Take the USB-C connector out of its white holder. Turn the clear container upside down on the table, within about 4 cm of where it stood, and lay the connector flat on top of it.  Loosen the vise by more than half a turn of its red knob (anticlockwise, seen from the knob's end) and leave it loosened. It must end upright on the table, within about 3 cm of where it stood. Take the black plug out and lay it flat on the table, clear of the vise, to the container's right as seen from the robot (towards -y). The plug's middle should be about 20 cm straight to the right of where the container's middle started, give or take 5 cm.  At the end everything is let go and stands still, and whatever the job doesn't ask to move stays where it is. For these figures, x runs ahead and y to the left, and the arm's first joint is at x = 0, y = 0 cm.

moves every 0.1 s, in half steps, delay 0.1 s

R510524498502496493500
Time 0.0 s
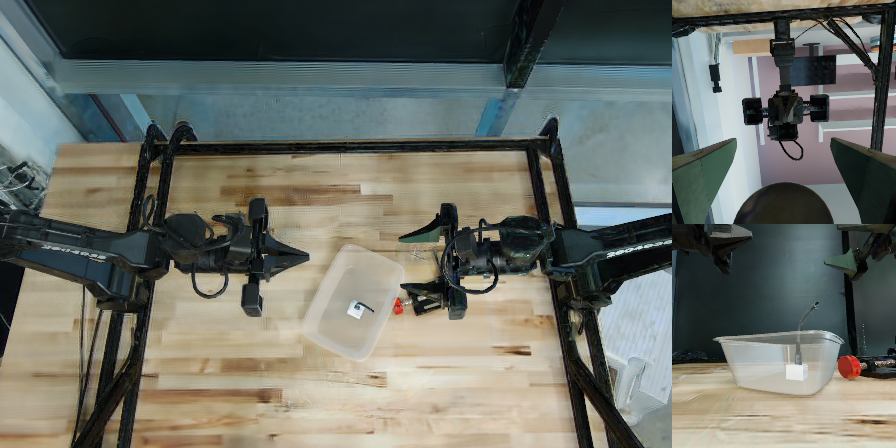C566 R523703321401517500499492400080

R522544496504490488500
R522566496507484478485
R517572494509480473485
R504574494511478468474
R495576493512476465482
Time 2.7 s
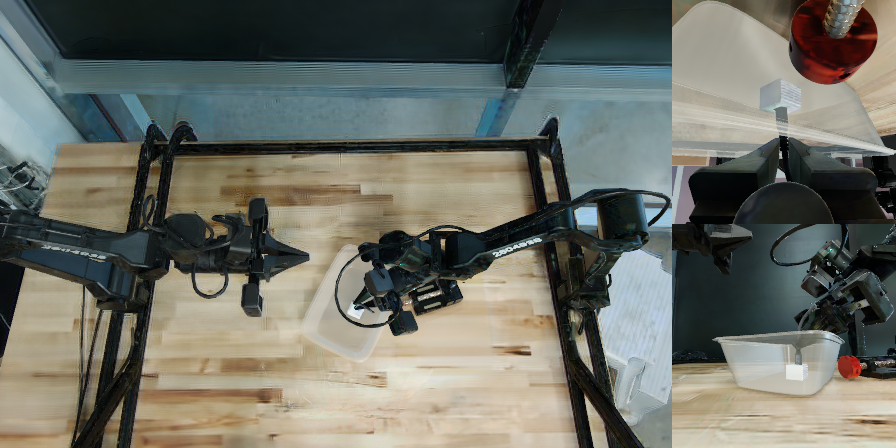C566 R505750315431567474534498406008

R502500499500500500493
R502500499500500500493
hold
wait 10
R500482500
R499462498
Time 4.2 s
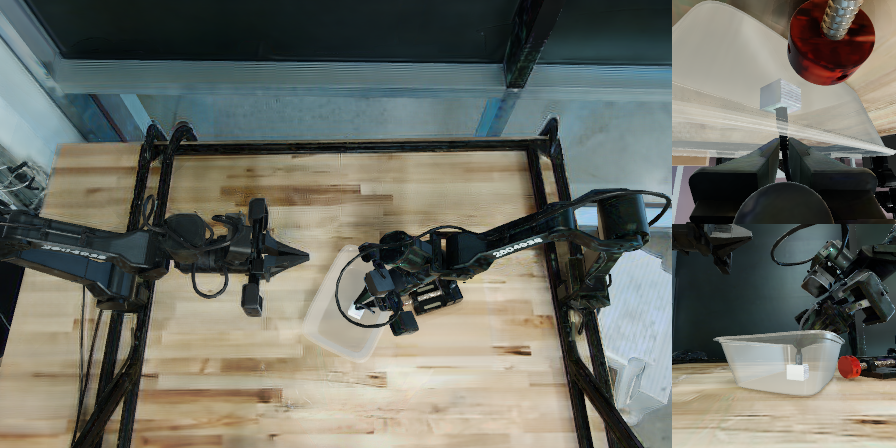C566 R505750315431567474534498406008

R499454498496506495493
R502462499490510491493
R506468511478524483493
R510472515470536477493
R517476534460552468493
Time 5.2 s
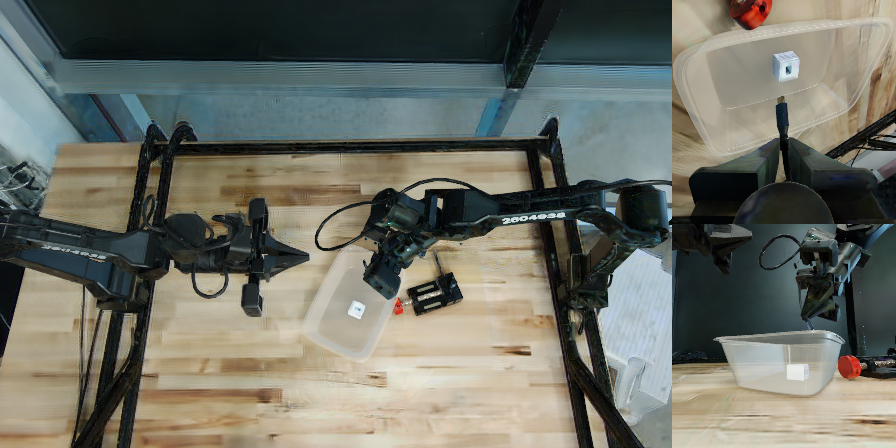C566 R510736329448583478458453422008

R533510569444572455493
R532512567444570455493
R530522568442572456493
R529528566442572456493
R526538558448568458493
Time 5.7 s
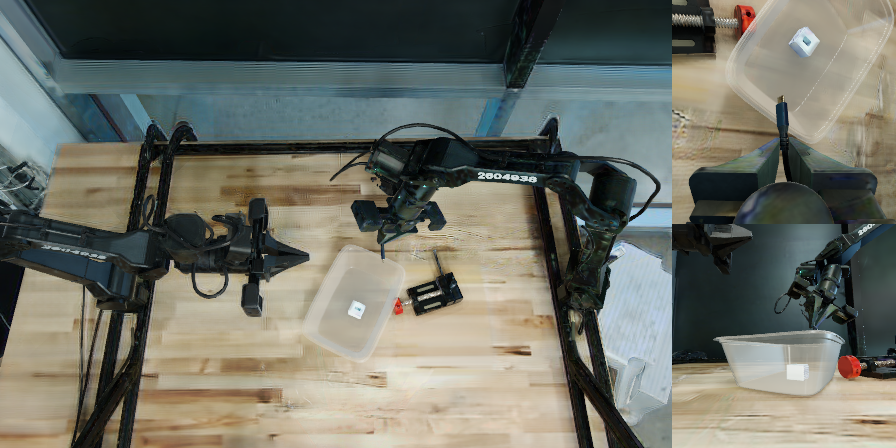C566 R518739348466587464407463498008

R524544551450564459493
R516556537457554465493
R513560529463548471493
R506562517473534480493
R501556508482522486493
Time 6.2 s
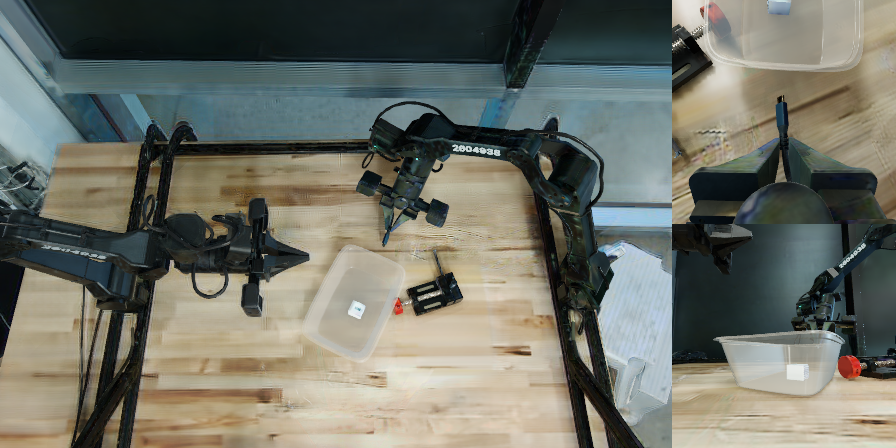C566 R523753358470581450412498548008

R501548502491510493493
R501544502
R500524500500500500523
R500508500500500500523
R501502497500500500518
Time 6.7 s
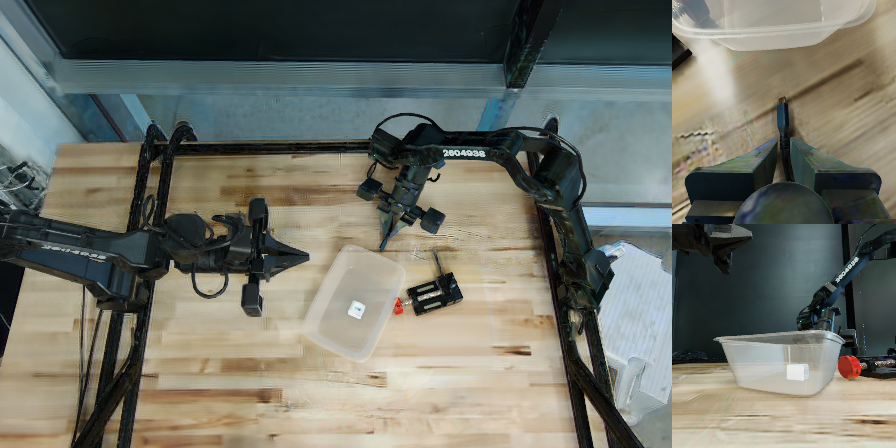C566 R522761358470580448414501551026

R501500497
hold
hold
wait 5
R501478504
R504458505
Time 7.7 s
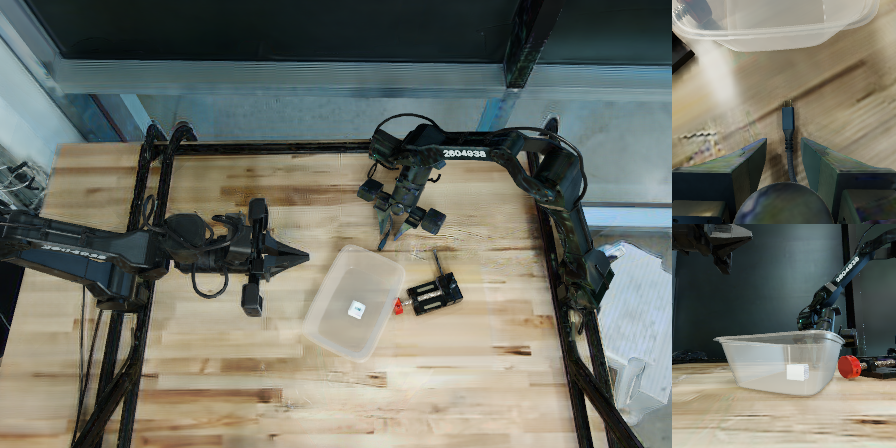C566 R522760358470580448414501551029

R506434498498490507500
R511428485496482512500
R514428446495470526500
R518436412493462533500
R518466395492462531500
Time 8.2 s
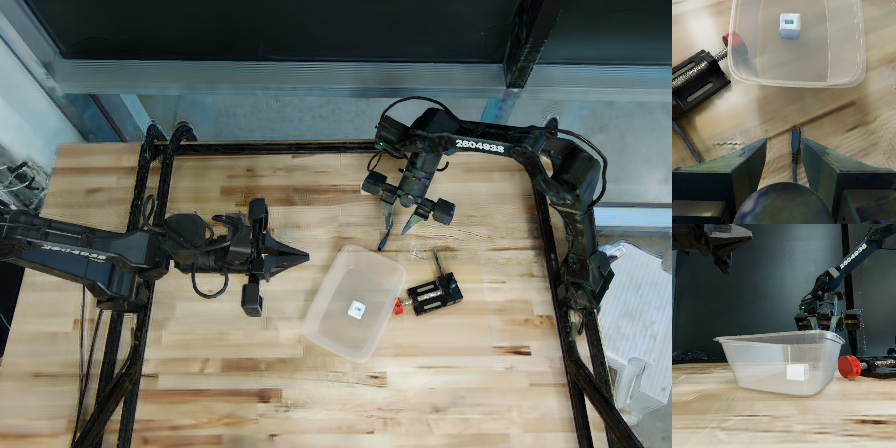C566 R525743349469573439407490535029

R517488397494470524500
R516512417495482515500
R511516438498488511500
R505514468498494505500
R501504491
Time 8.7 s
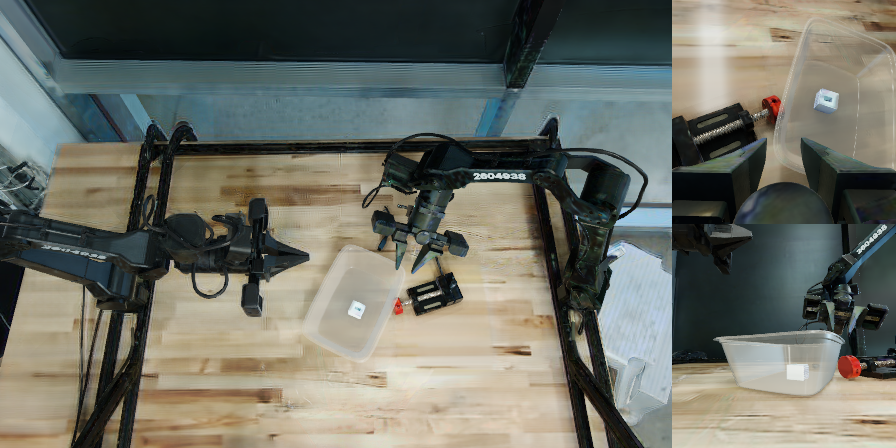C566 R528743331470567432405478520029

hold
hold
hold
hold
R495512493
R492522484
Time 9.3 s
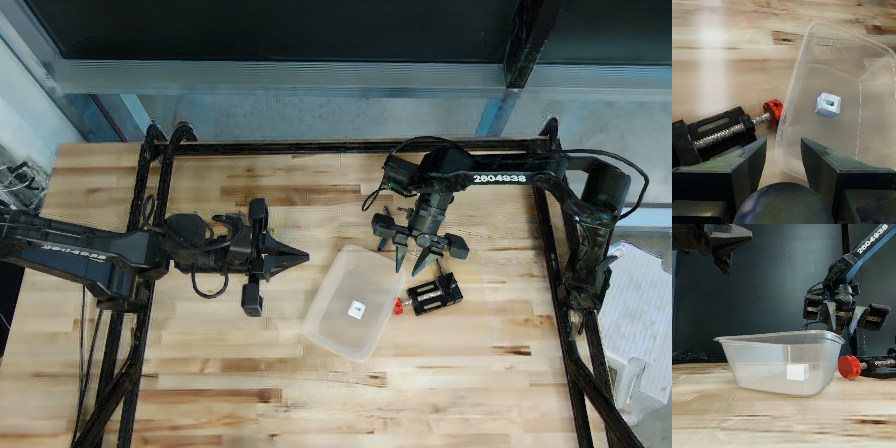C566 R528744330470567432405478520029

R489530476
R489528476
R490524478
R490524480
R493516488500500500471
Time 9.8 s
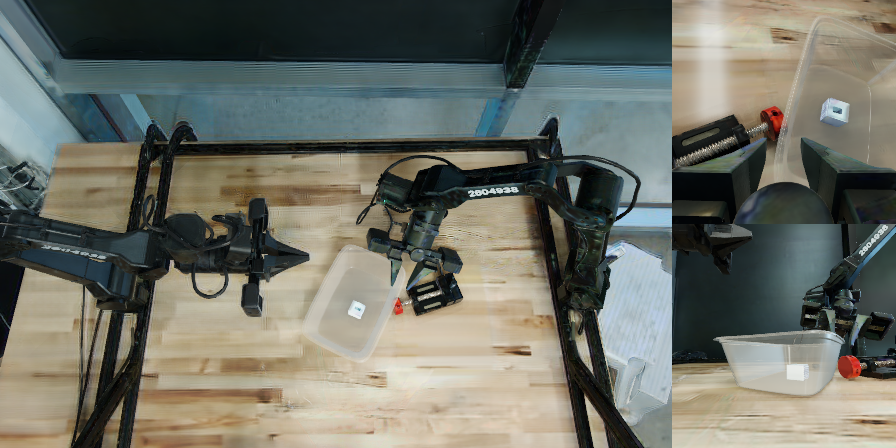C566 R526750325470567432405478520029

R499506496500500500471
R502500499500500500483
R501500502500500500493
R502502499502500499493
R502500499502500499493
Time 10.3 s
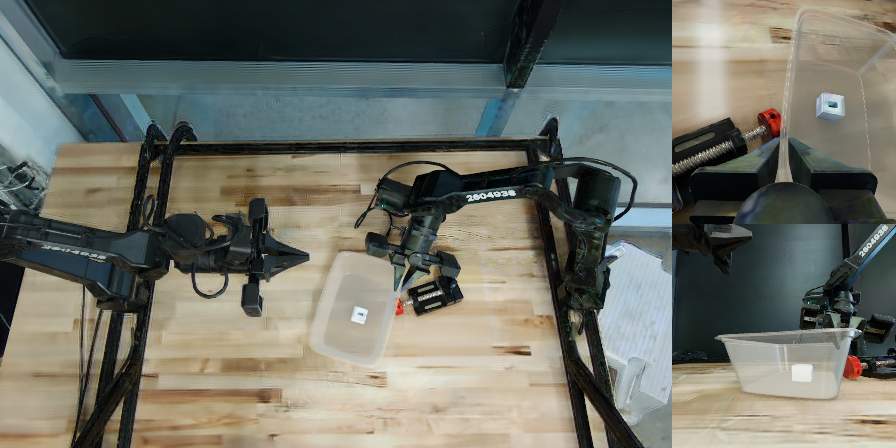C566 R525751324470567432405478520008

hold
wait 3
R496480501
R493458503
R497440503513498501493
R508434503527496503494
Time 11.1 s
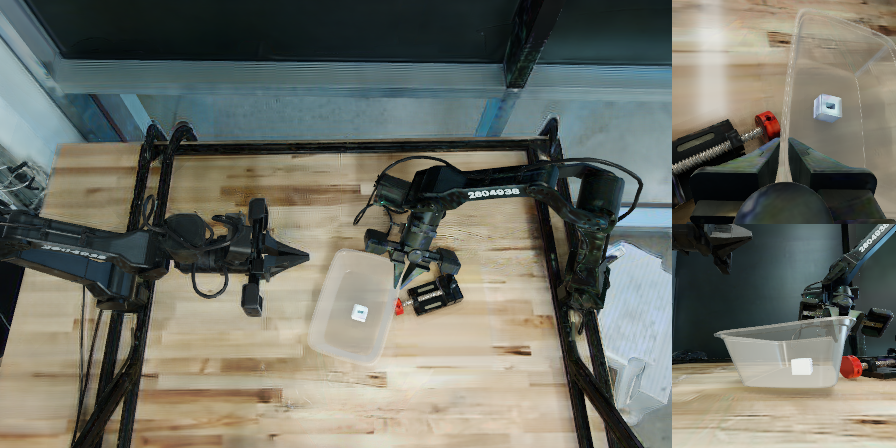C566 R525745324471569434404478519007

R529420502542494503494
R546412502553492504494
R555410498558492501494
R555412498561492503494
R551416500566492505494
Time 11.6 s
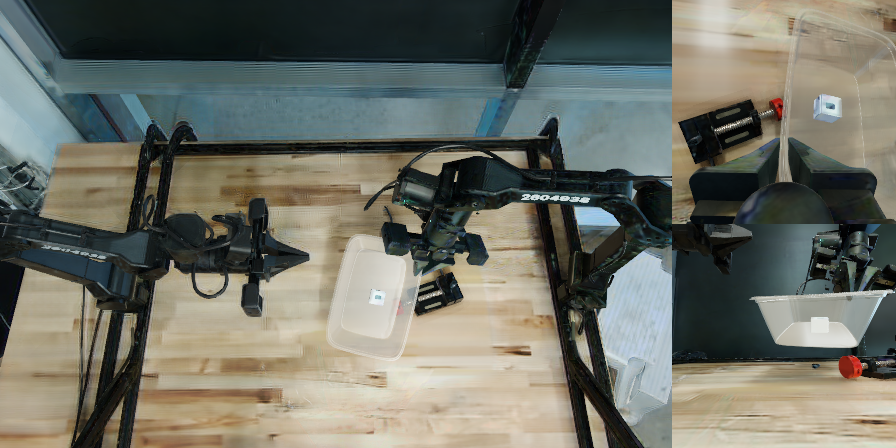C566 R535723325474591468404472499007

R547420499570490503494
R532432499570490505494
R519442499570490505494
R502460499572490503494
R490470497572490503494
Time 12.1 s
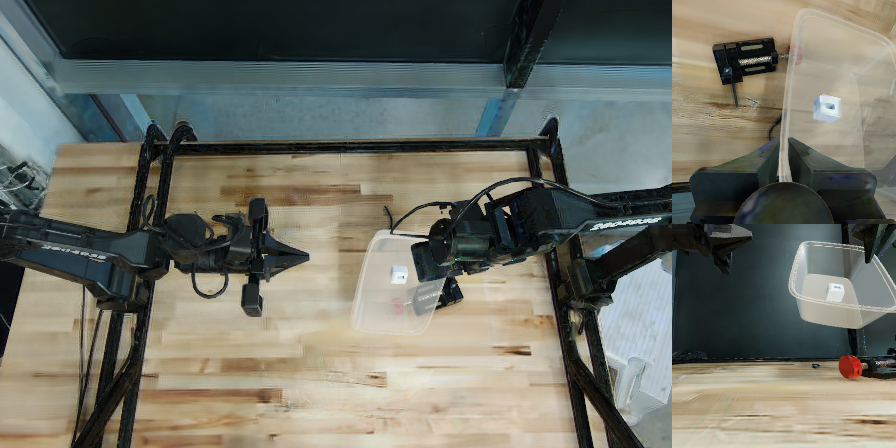C566 R542707324471592524407478471007

R473486495572490505494
R461496498572490505494
R445514497572490503494
R434528495572490503494
R423542495570490505494
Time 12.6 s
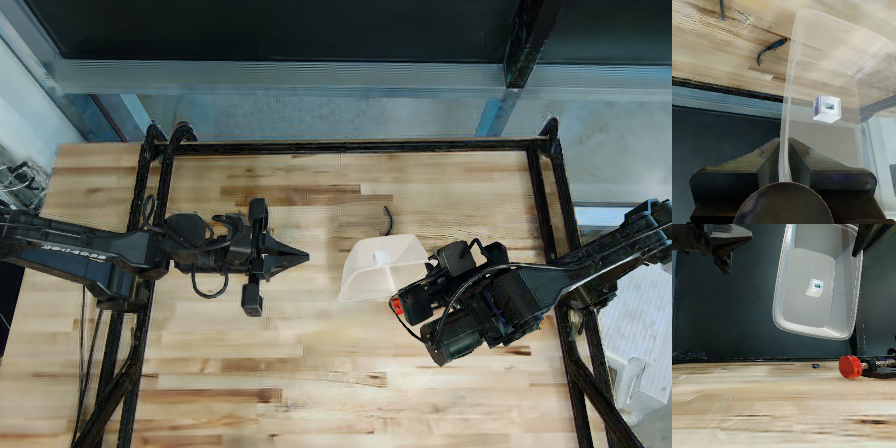C566 R531709322463560571412501453007

R419550495568490504494
R432554496559492503494
R445554497550494502494
R470544499533496502494
R487536499518498502494
